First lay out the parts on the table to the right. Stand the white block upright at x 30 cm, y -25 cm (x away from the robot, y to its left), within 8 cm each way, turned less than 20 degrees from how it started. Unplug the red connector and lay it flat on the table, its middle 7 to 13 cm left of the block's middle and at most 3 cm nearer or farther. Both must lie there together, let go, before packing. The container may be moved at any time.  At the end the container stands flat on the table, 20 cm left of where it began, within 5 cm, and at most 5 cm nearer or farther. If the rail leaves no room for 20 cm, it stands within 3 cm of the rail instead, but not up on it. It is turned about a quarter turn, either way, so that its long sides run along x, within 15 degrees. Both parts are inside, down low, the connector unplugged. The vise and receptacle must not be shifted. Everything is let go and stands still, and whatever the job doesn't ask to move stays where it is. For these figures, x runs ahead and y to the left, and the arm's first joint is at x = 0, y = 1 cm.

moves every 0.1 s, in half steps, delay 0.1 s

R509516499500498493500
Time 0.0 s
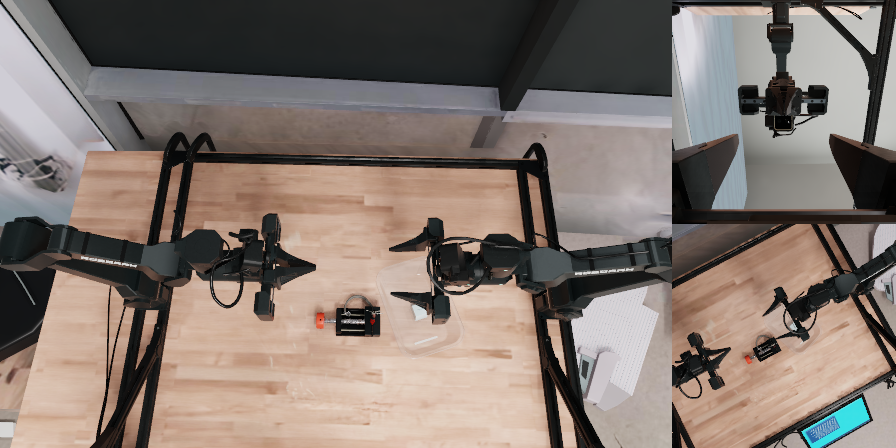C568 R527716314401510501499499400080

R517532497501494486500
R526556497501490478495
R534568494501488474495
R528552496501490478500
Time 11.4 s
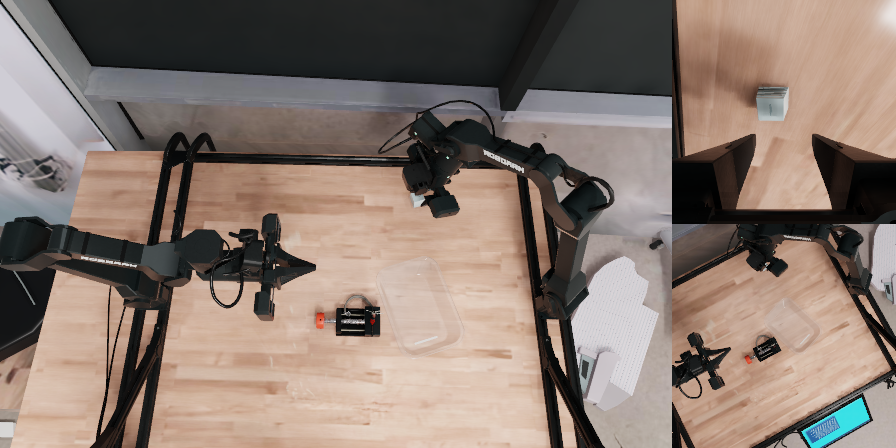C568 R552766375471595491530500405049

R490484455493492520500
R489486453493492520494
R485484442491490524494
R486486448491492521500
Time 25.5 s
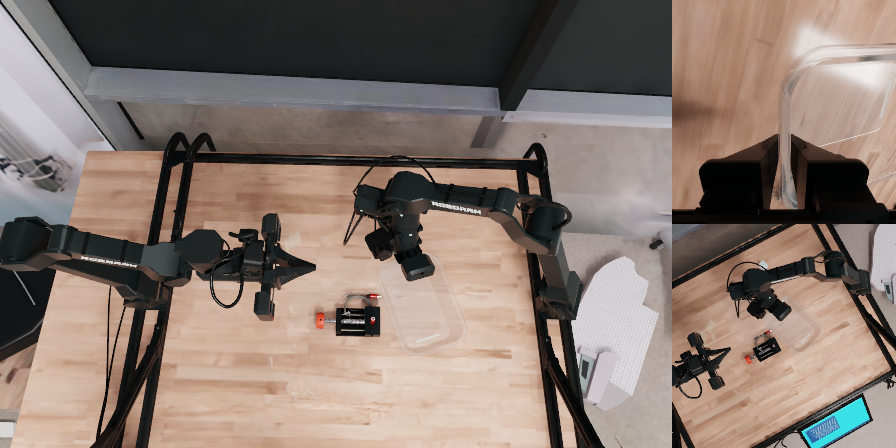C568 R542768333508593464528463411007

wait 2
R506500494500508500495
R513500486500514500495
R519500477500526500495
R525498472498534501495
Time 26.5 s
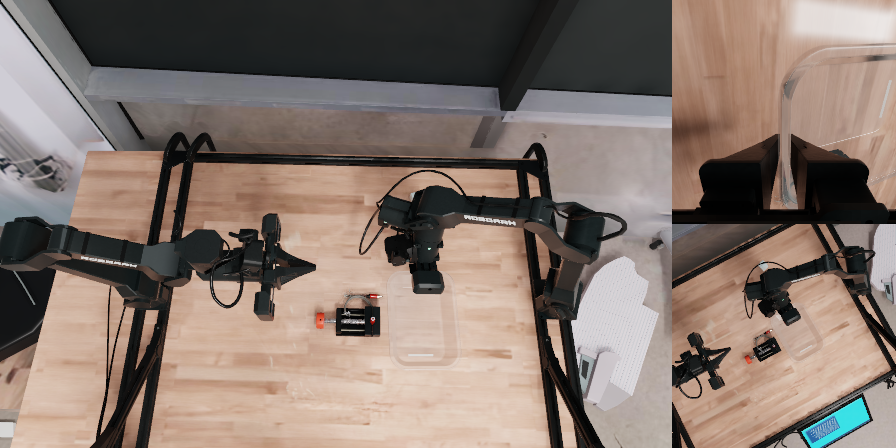C568 R550768324495593464494464407007

R530500460498540501495
R532500456497538499495
R530500455498538501495
R529500454498540501495
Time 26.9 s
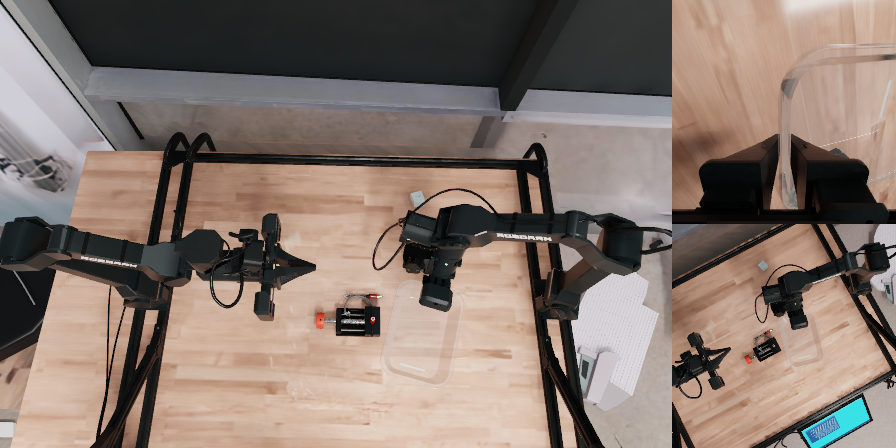C568 R556768315485593467469464412007

R527500450498540501495
R526500448498538501495
R526500446497538499495
R526500446497540499495
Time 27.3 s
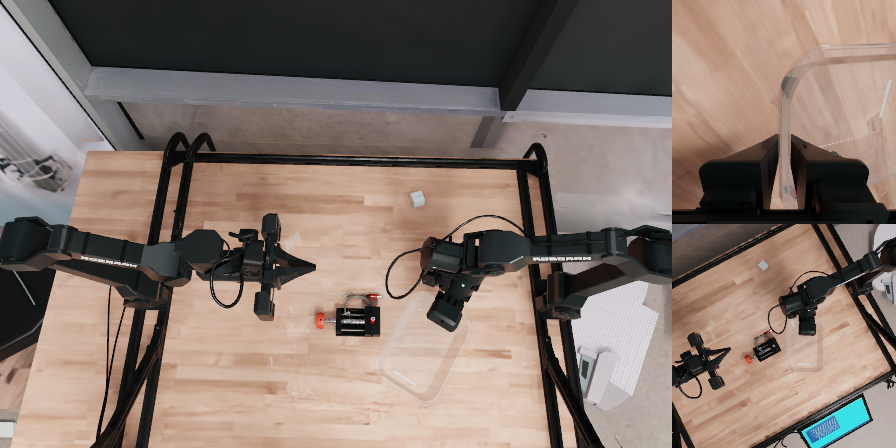C568 R562768305476593472447464424007

R525498444498540501495
R522498441498540501495
R521498440497540499495
R521500440497540499495
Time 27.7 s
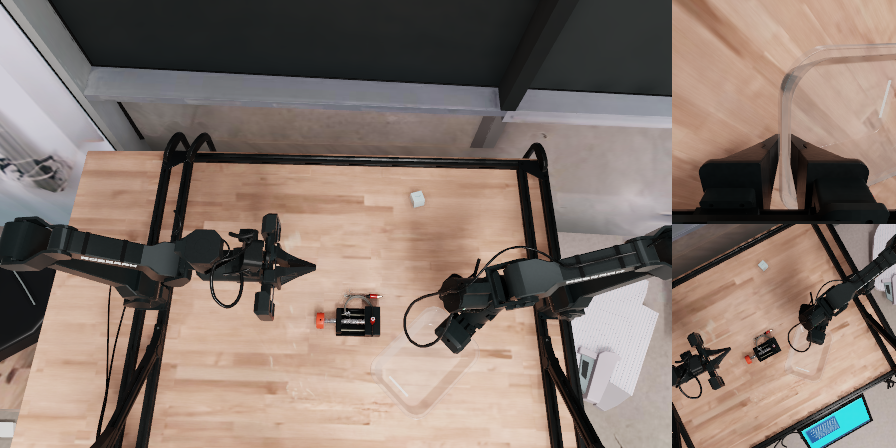C568 R566768293470593480428464441007

R520500438497538499495
R519500436497538499495
R518502434497540499495
R515504434498540501495
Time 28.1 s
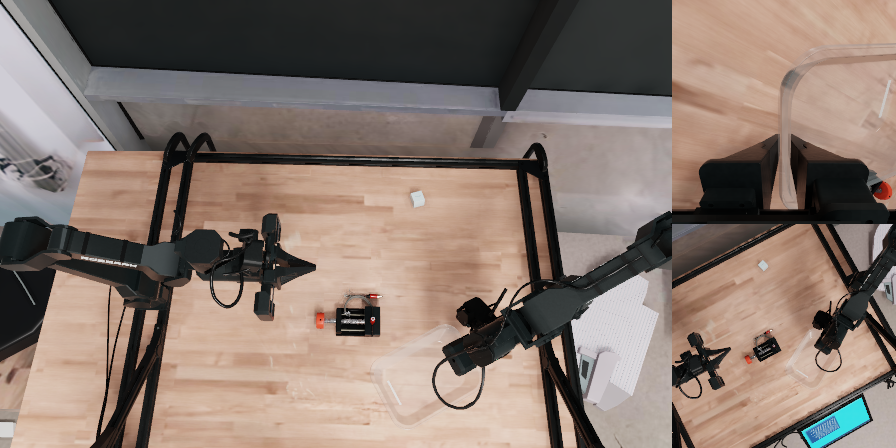C568 R570768281465593489415463463007

R510506434498540501495
R509506439499536498495
R504502459499524498495
R503506468500518500495
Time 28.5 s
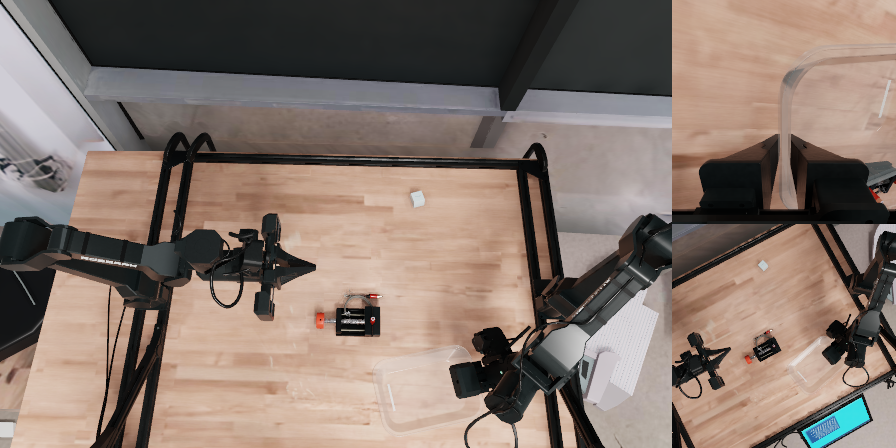C568 R572769270463593498408463484007

R504508470500516500495
R505506469498516501495
R502506476498516501495
R501504486500510500495
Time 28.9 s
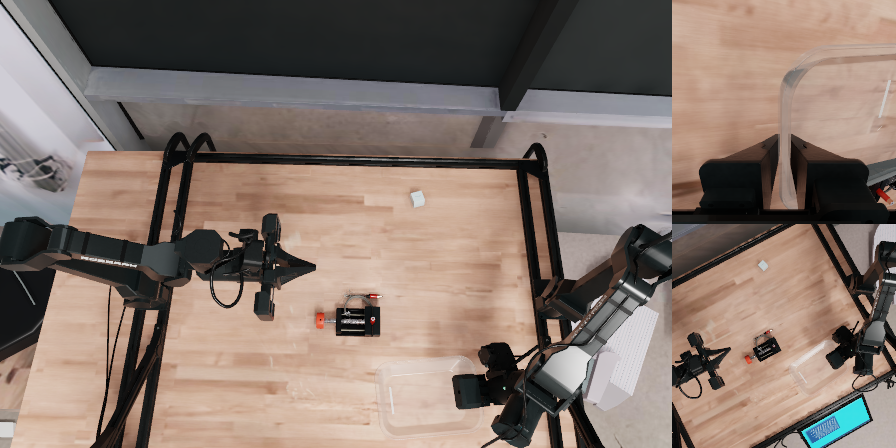C568 R573770264462593501408462493007

R499506491
R499508491500502500495
R500510493500504500495
R498510492
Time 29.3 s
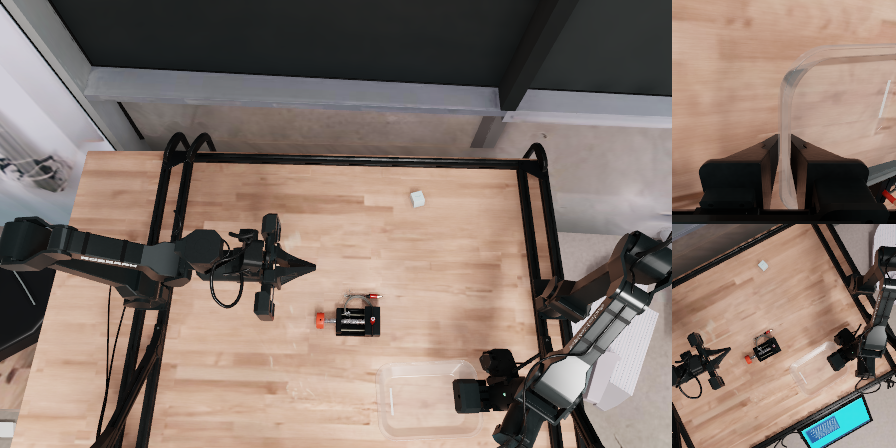C568 R573772263463593503407463496007

R499510491500504500495
R500510493
R500504496
hold
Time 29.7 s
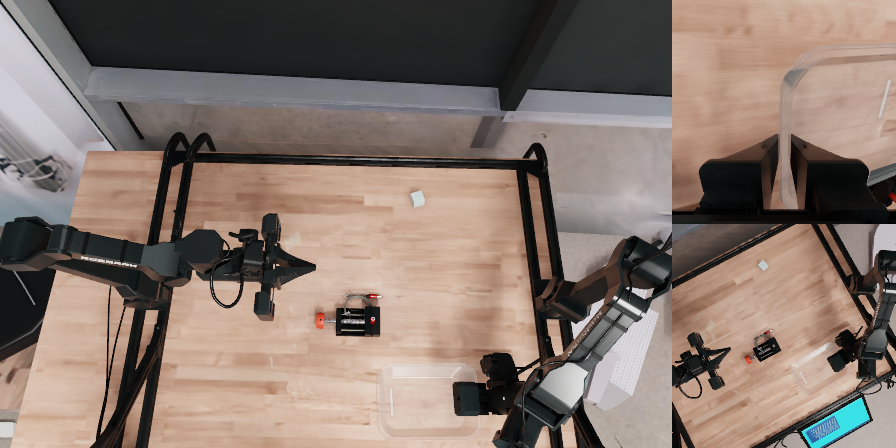C568 R573774261462593503407462499007

hold
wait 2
R500500500500502500530
R500500500500502500530
R500500500500502500523
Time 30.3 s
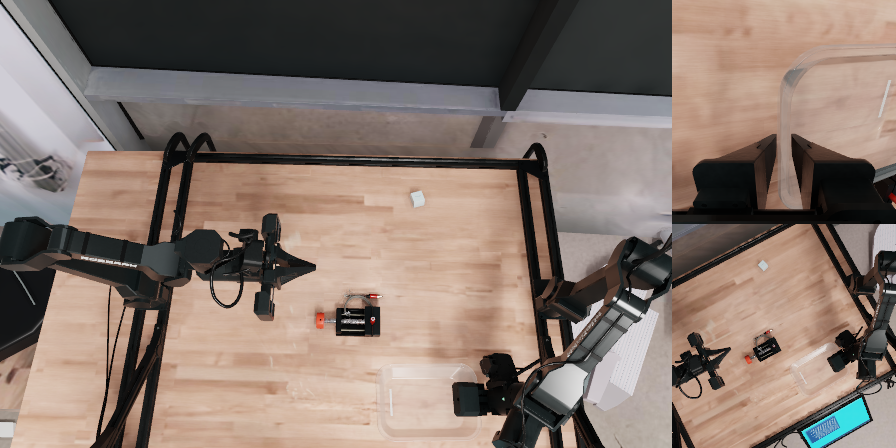C568 R573774261463593504407463499031

R500500500500500500505
hold
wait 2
R509478499
R518456499
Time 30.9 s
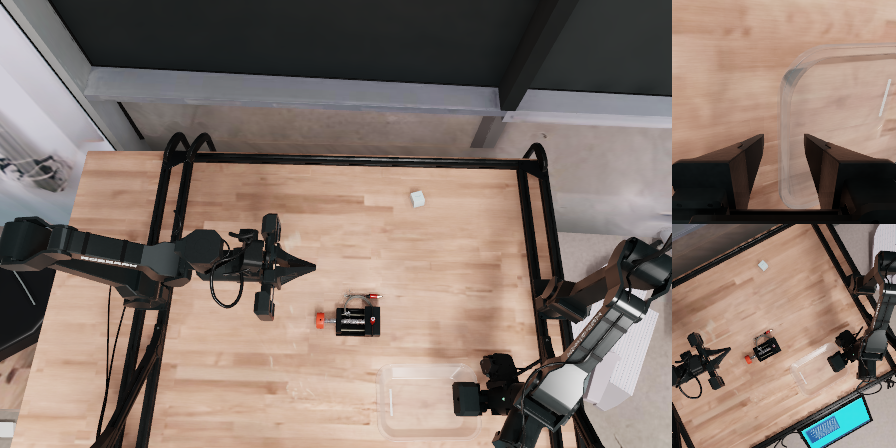C568 R573773261462592503407462499035

R515438514503490498500
R509434532507482496500
R488454548510470494500
R474480559514464492500
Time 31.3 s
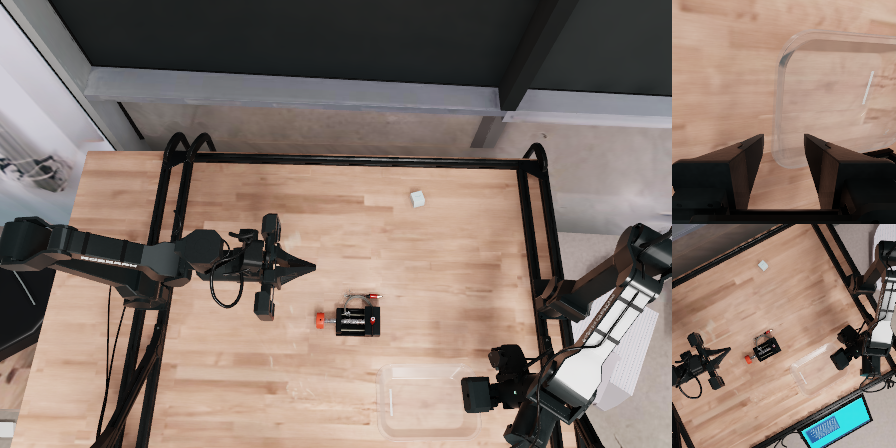C568 R574761267465594504407466488035

R467494563517462493500
R466496561518462494500
R465498559519464496500
R462500559520462498500
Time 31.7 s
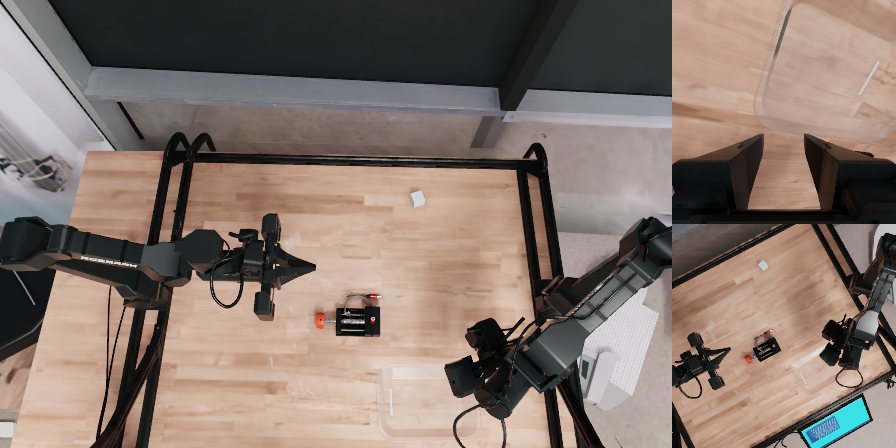C568 R567760279469595506412474459035

R461500557519462501500
R460502555519462501500
R459504553520464502500
R457508554520464502500
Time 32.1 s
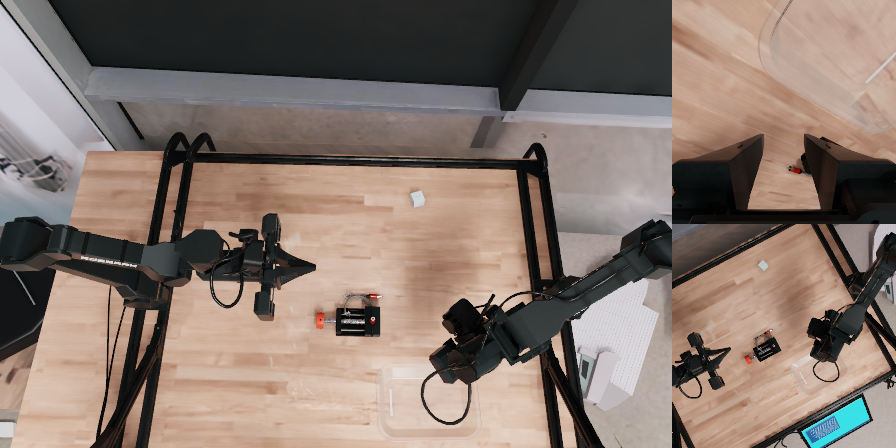C568 R560760290467594509427481435035

R455510551518464503500
R454510552519464505500
R454512548518462508495
R454514548519462510495
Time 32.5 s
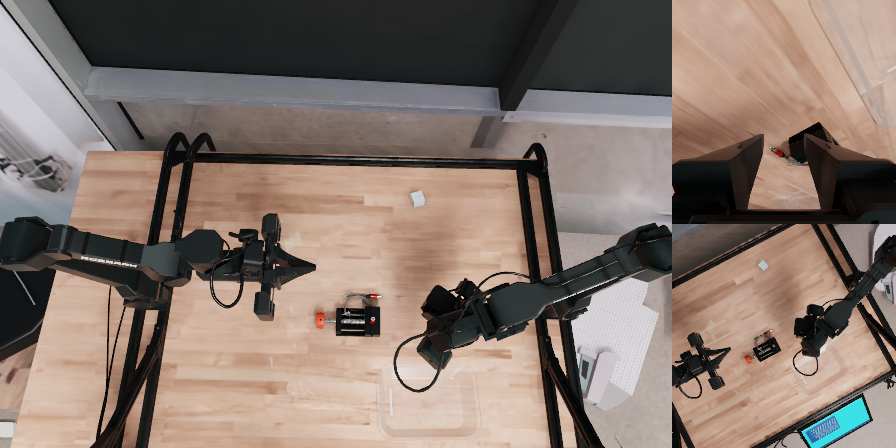C568 R550763300462592511446488417034

R454514548518462511495
R455514547518464511500
R456512544516466512500
R460512539512468509500
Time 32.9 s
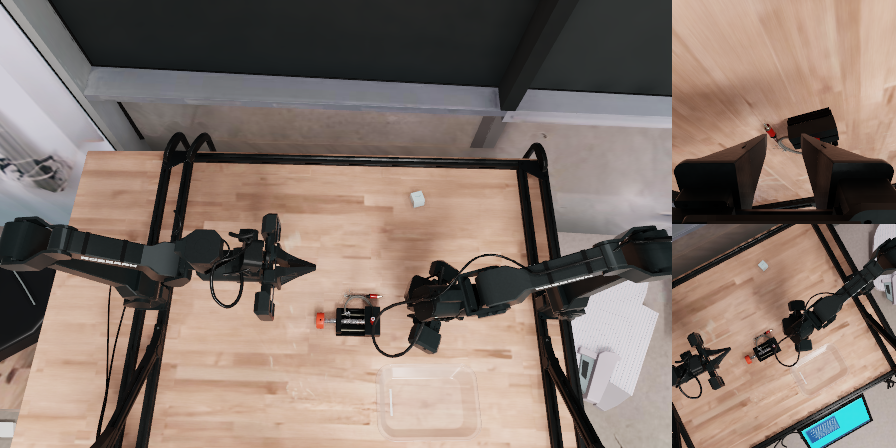C568 R541766310453588510470495405029

R470508529508476507500
R478508522506480506500
R481506520506484506500
R483506519506486506500
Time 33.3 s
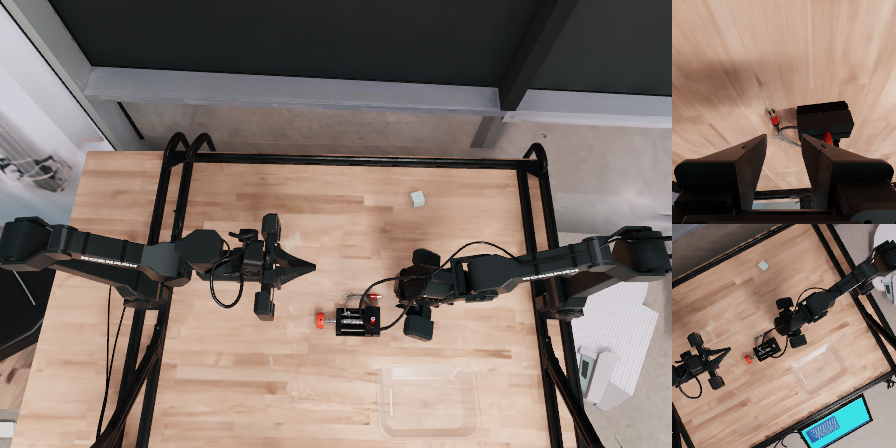C568 R536767315448585506485498401029

R486504512505488504500
R487504510502492503500
R492504507501494502500
R493502508502494503500
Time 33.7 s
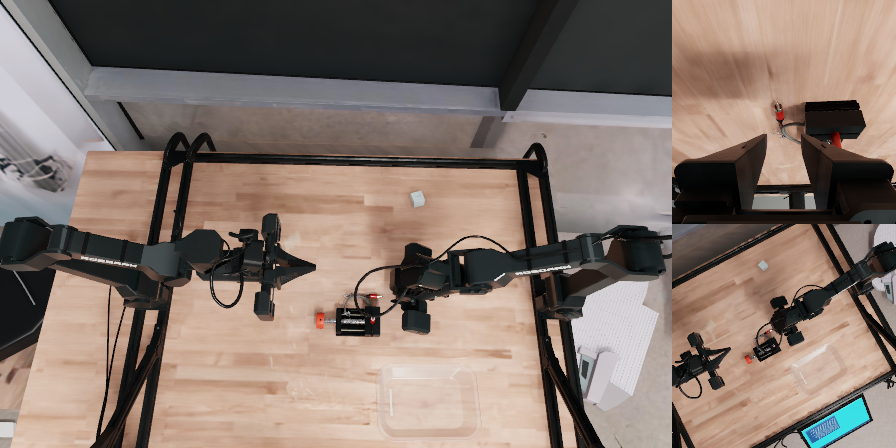C568 R534768317445584504491500400029

R493502508502494503500
R493502508502494503500
R492504507503492501500
R496502505
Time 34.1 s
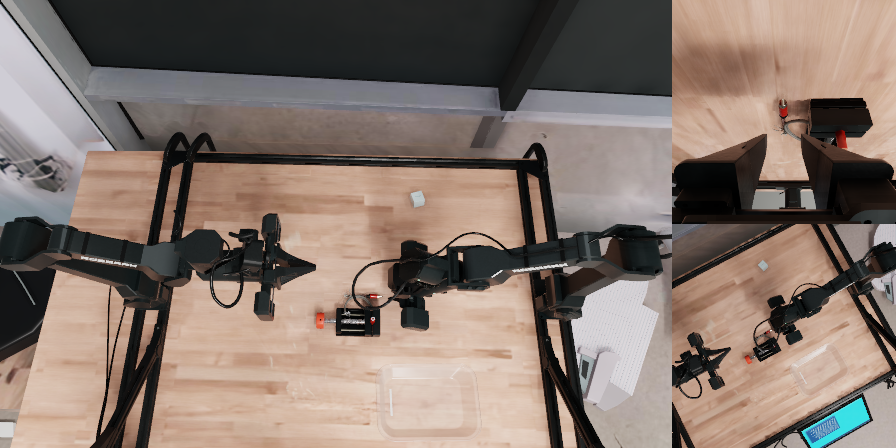C568 R532769319444583503496501400029

hold
hold
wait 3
R487518501500500496500
R476536502499500491500
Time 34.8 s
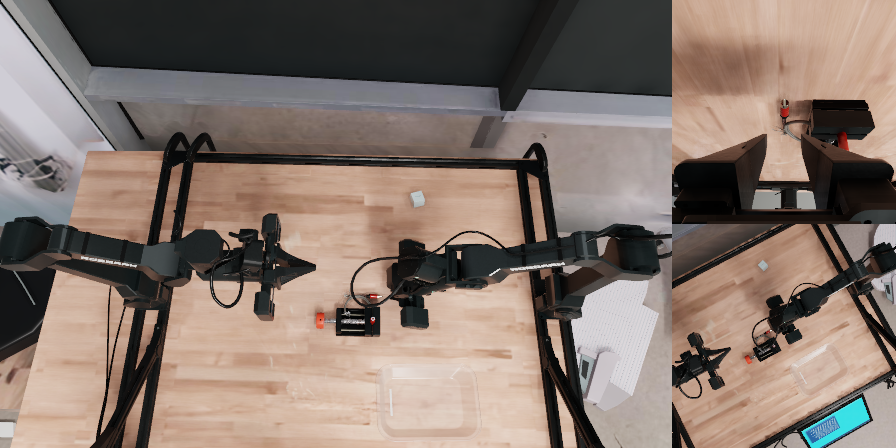C568 R531770319445583503497501400029

R467550503500500488500
R464556502499500487500
R471546503499500491500
R480530502
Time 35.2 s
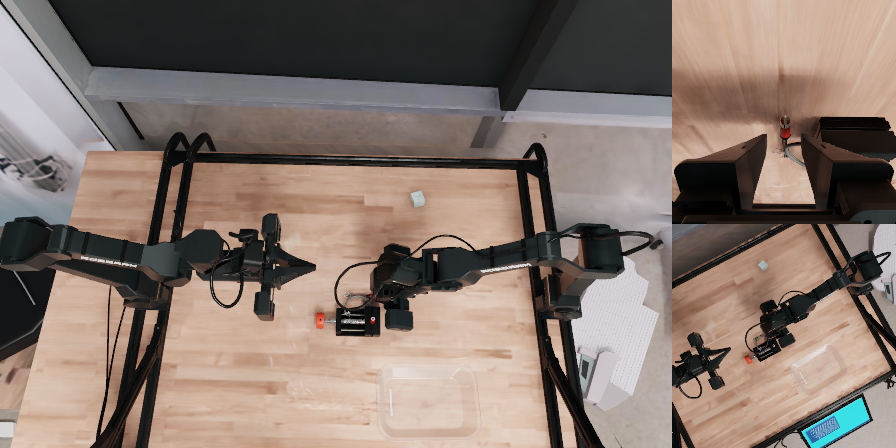C568 R525780319451587502497501400029

R491516501501500497471
R498506501500502500471
R500500500500502500484
R500502500500500500491
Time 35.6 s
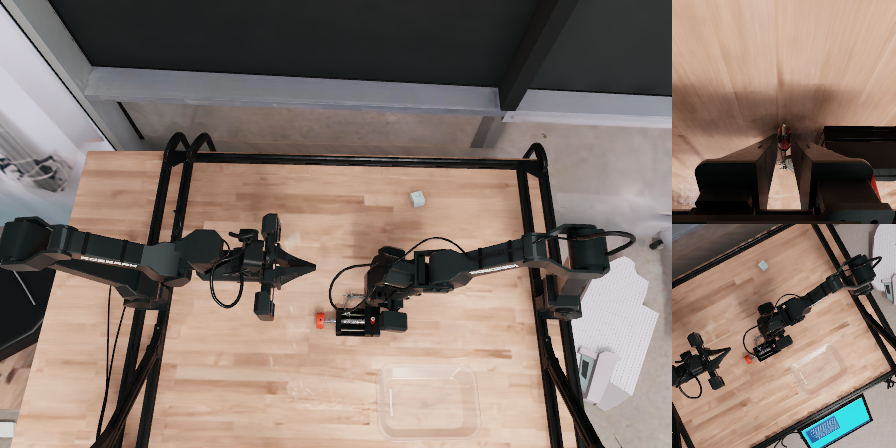C568 R524782319451587502497501400010

R500500500500500500491
R500500500500500500491
R505492516
R509484532
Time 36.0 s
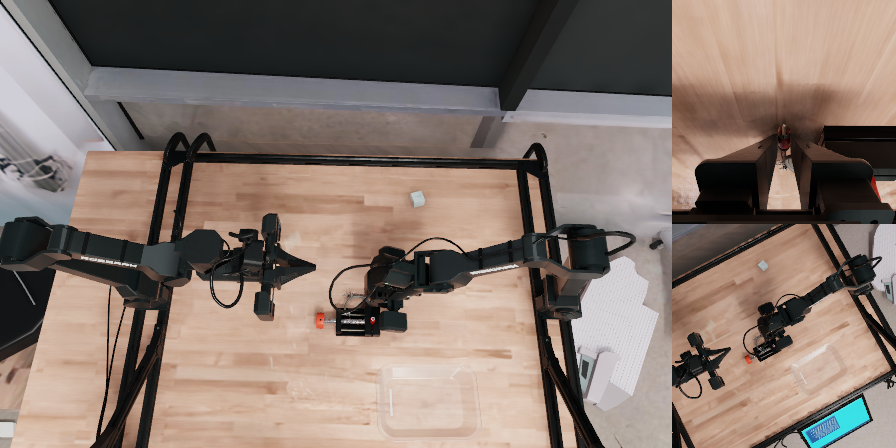C568 R524781320452588502497501400010

R516464539
R520448535
R517454525
R513468515
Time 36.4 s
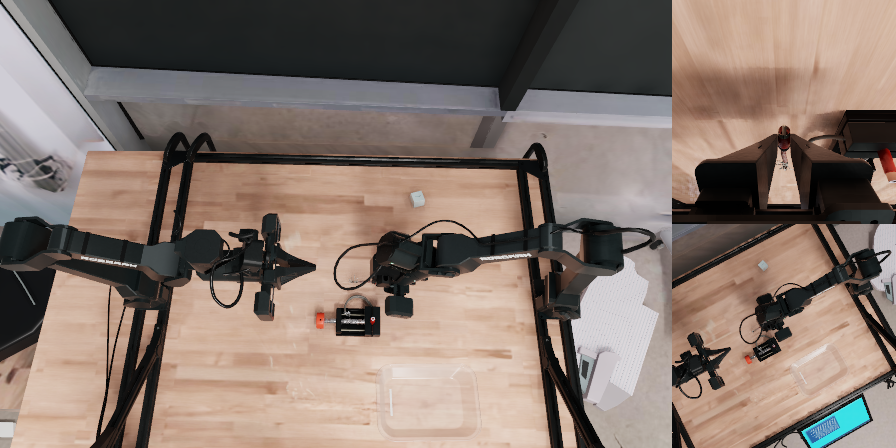C568 R528773327452588502497501400010

R507484508
R502494503
hold
hold
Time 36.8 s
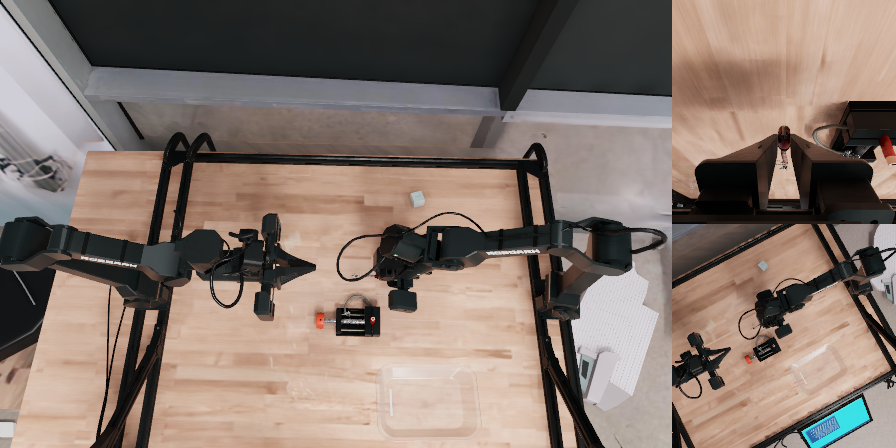C568 R528771328452588502497500400010

hold
R514502513
R529504527
R545506541502500499491
R550506547
R547506545
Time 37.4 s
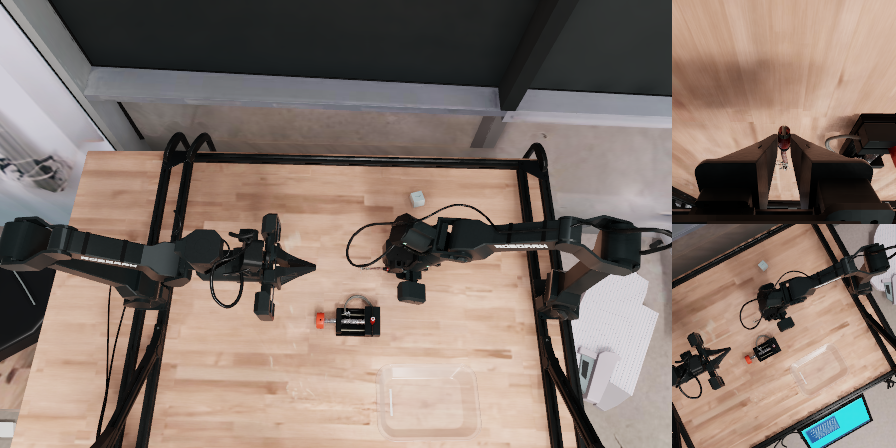C568 R536772335452588502497501400010

R547508542
R551508545501500497491
R553508548
R553508548
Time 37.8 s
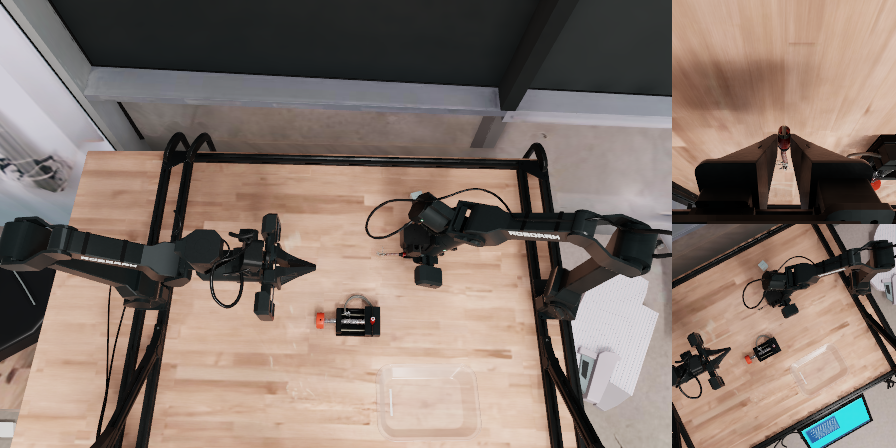C568 R546773344453588502497501400010

R552510546
R546512540
R527508523
R519514517
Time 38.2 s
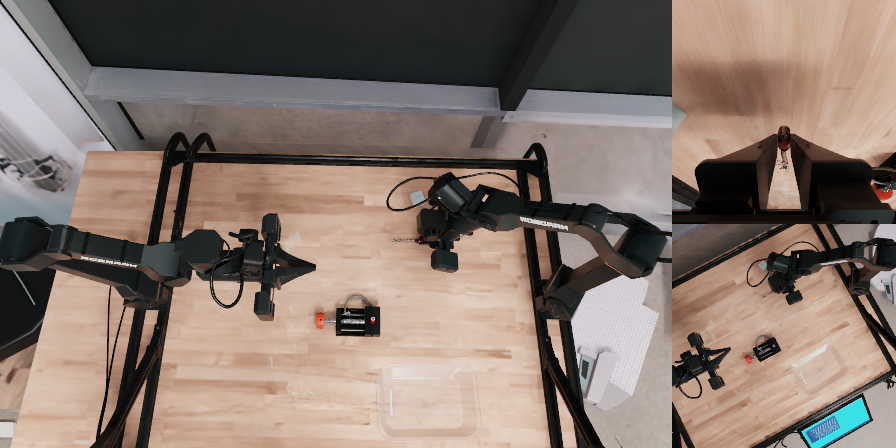C568 R554775352452588502497501400010

R516518516
R519522517
R514516513
R512514509502500499491
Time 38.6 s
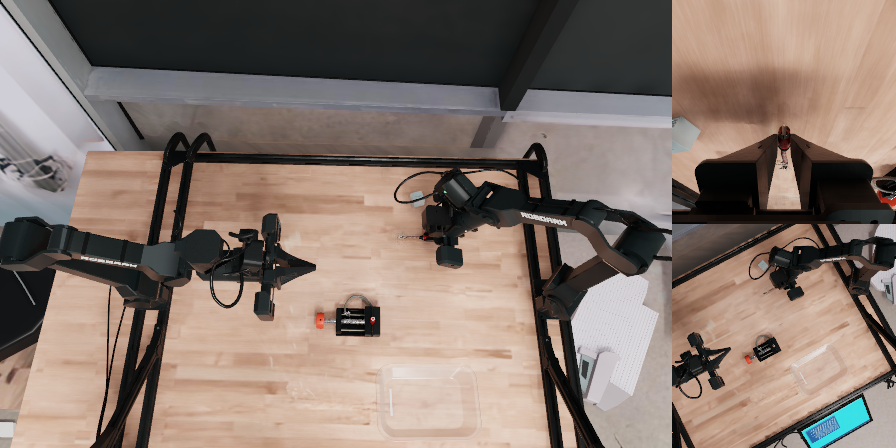C568 R557778355452588502497500400010

R507512505
R506512503
R505512504
R505512504
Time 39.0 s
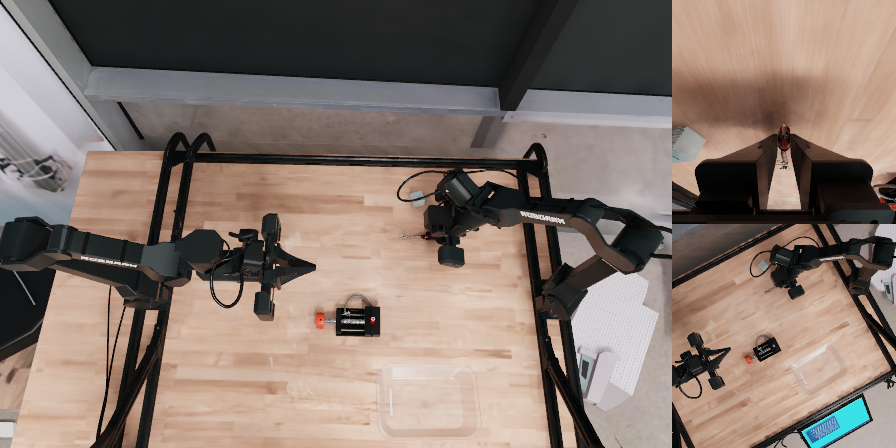C568 R558780356452588502497501400010

R506514503
R506512503
R503506501
hold
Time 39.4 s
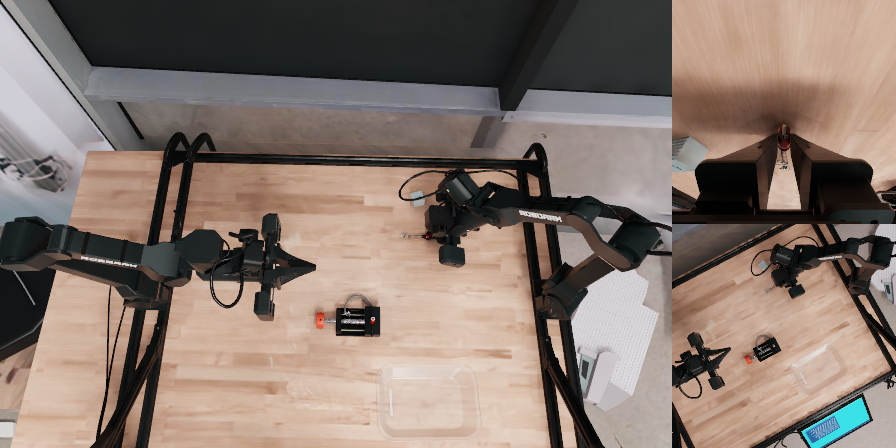C568 R559781356452588502497501400010

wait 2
R502500499500500500519
R502500499500500500519
R500502500500500500515
hold
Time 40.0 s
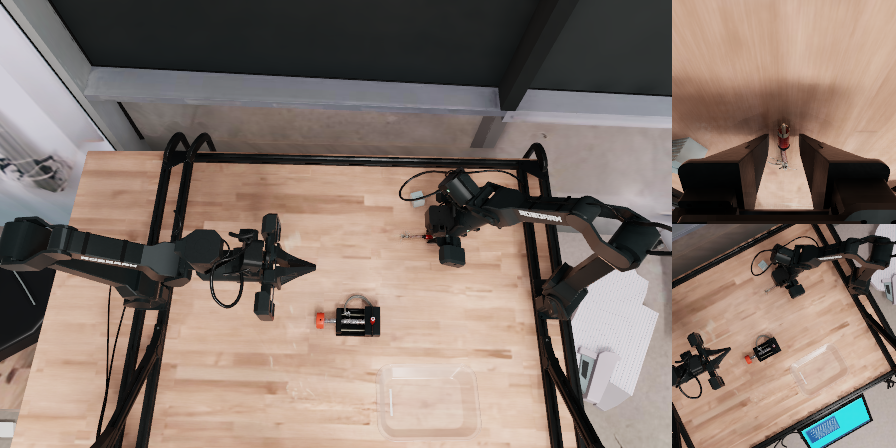C568 R559782356452588502497501400028

hold
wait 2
R502482499
R502462499
R501444522501492502507
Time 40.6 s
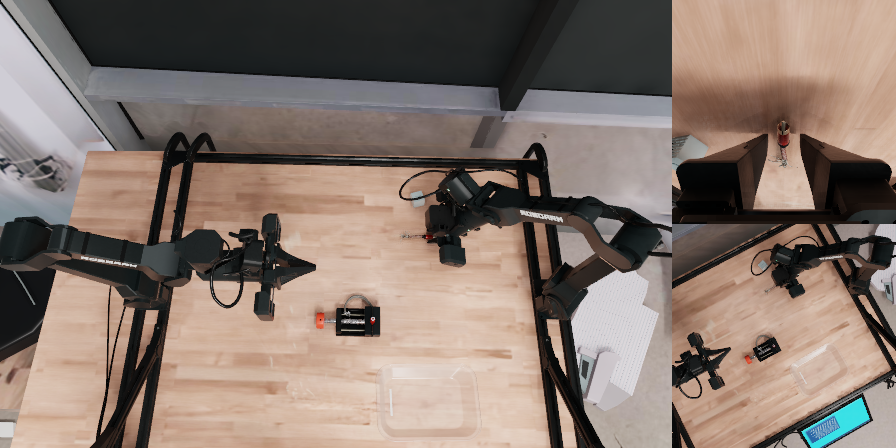C568 R559778356453588502497501400028

R503436545500486504507
R503454561501480506517
R504480567500480507513
R505492564501482506508
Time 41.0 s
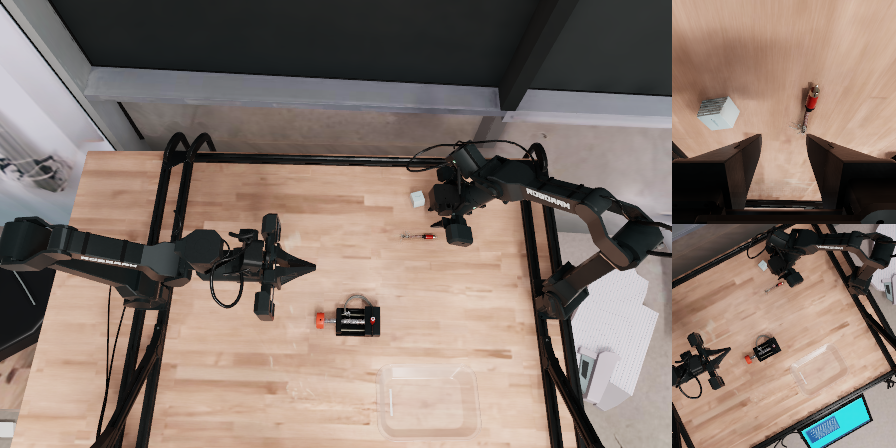C568 R559770367449586496509501400045

R505494553500484504511
R503496542499486503510
R501498534499488503506
R500498528499490503500
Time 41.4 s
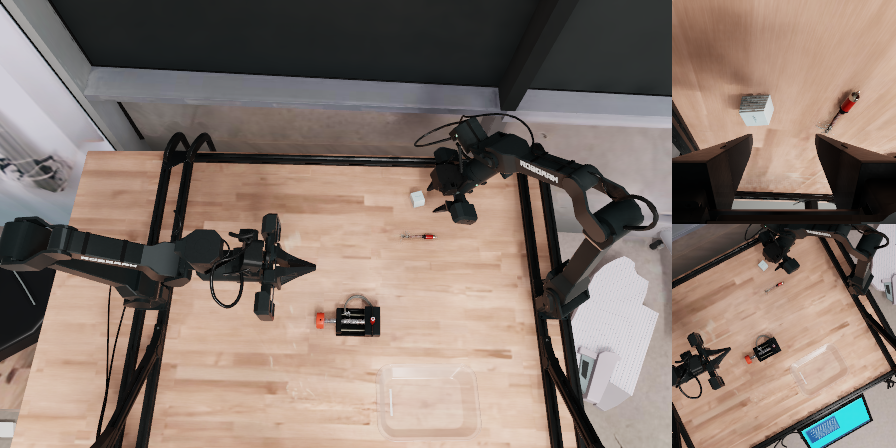C568 R560769376447584490519501402055

R501498522499494503500
R501498513
R500498512501496502505
R500500512500494500505
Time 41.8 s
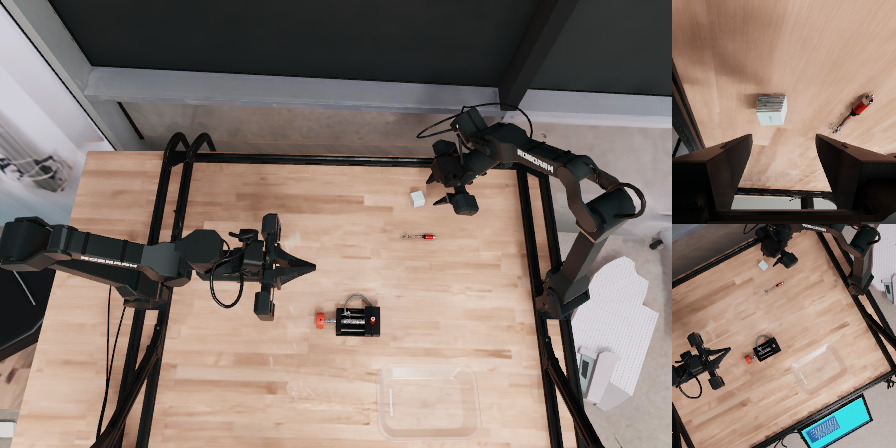C568 R560769380446583488522500402057

R500500512
R502500511498496501500
R502498511
R501500509
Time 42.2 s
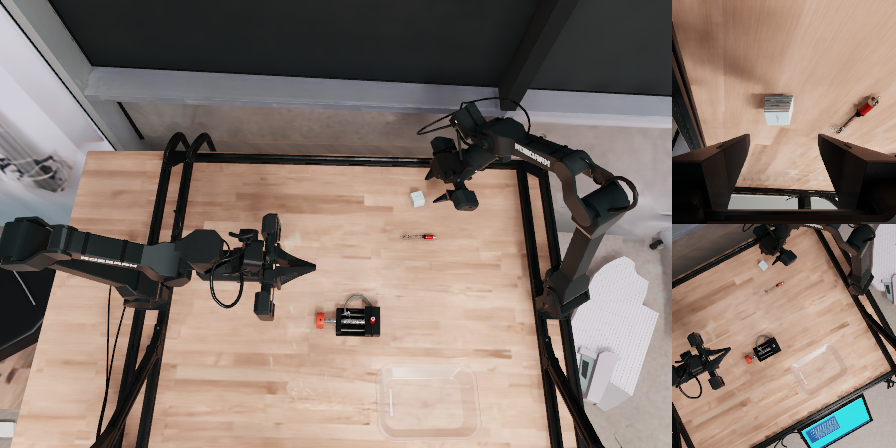C568 R560768382446583486525500403060

R500500504
hold
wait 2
R497504499503498494500
R492506498505498488500
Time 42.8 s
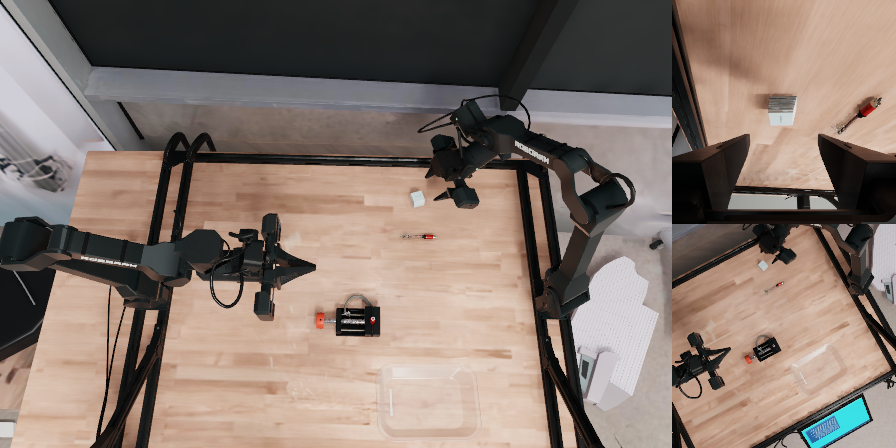C568 R560769383447584486526500403060

R484510496506500478500
R481514495508500470500
R478520494509498467500
R479524496511500466500
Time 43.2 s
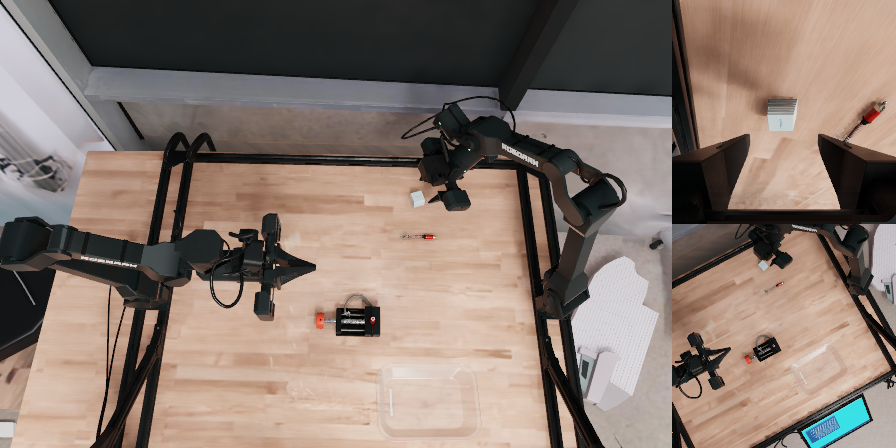C568 R556771382464593490528501404060

R482532497509500472500
R486540496508500477500
R493540500504500486500
R494534501502500492500
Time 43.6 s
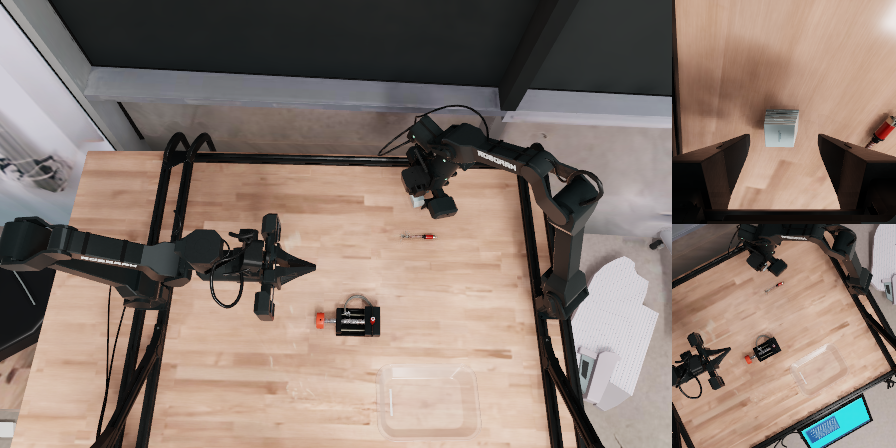C568 R554779381480598495529501404060

R498518501501502497460
R500506500502502499460
R500500500500500500460
R500500500500500500471
